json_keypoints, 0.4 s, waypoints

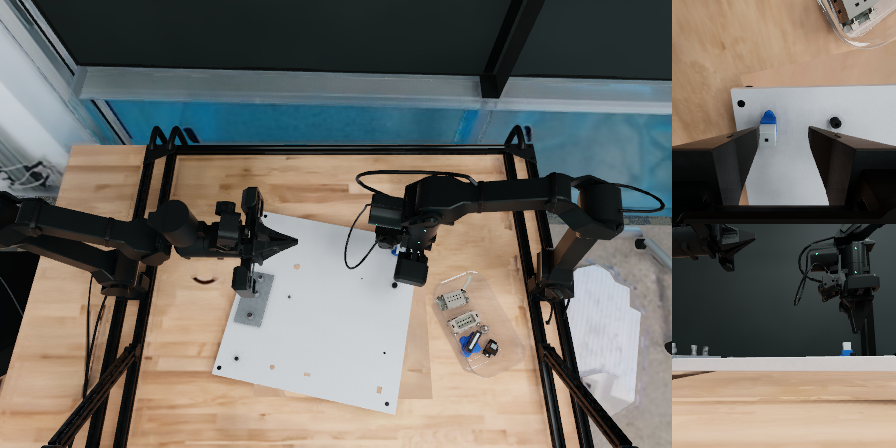R 303 -50 97, 1 -1 -100, 22 98 -1, 40. Camera 456 316 1024, 1 -42 -91, -100 -2 0
{"arm": {"points": [301.9, -48.7, 217.3, 296.4, -79.3, 97.5, 309.5, -20.4, 97.0]}}

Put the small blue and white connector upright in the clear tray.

{"arm": {"points": [321.4, -71.1, 209.8, 314.1, -100.5, 89.8, 326.5, -42.0, 89.7]}}
